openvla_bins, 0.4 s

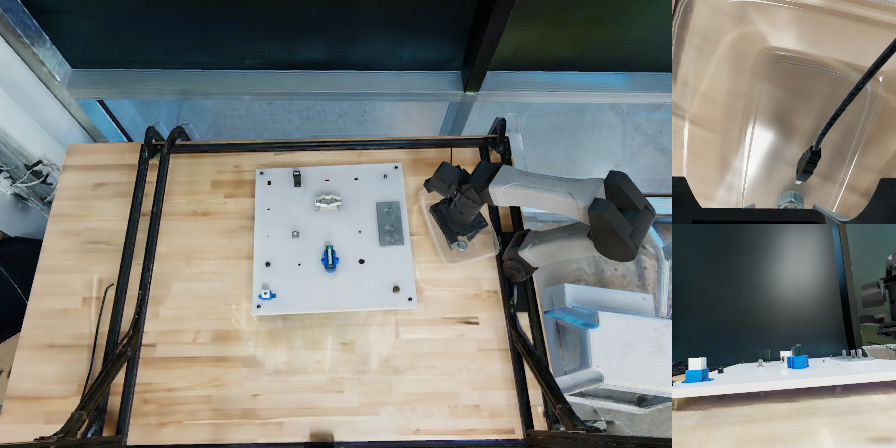R 302 45 1107, -2 37 93, 89 -41 19, 49. Camera 1069, -1 -39 -92

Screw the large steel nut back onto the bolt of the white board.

129 128 128 128 128 129 170
